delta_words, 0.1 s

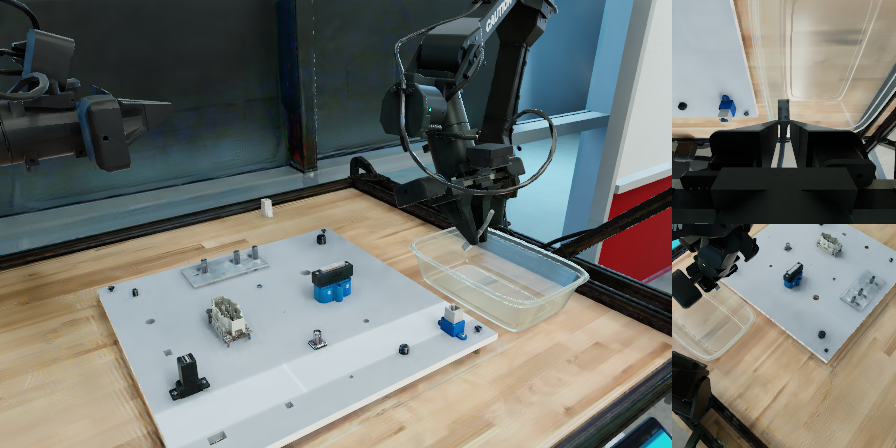R 183 283 615, 26 87 -41, 84 0 54, 12. Camera 396, 0 40 92, 100 0 0

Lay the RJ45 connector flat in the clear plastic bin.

R right 12 down 2 away 23 tipaway 8 cw 1 tipleft 5 close 12
